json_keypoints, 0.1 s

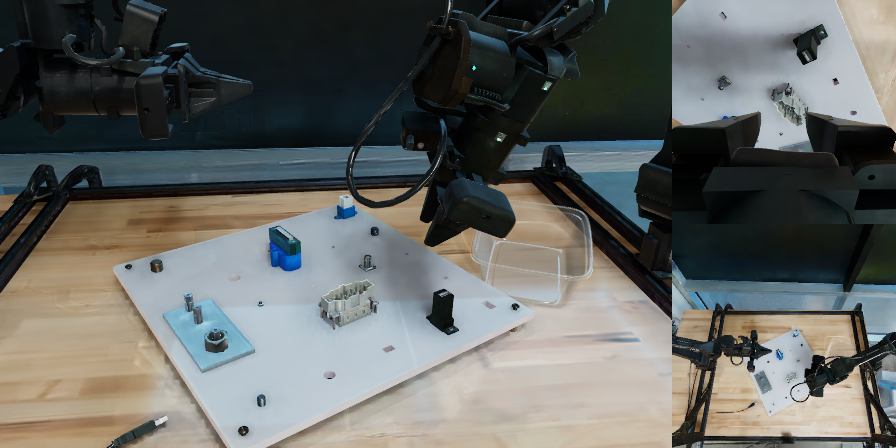R 347 79 147, 37 -18 -91, 13 98 -14, 40. Camera 512 630 428, -10 -89 -44, -99 11 0
{"arm": {"points": [301.9, 100.2, 256.2, 342.9, 49.6, 151.1, 350.7, 108.3, 142.9]}}

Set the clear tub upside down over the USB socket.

{"arm": {"points": [284.2, 103.4, 251.8, 313.6, 47.3, 145.6, 324.5, 105.1, 134.9]}}
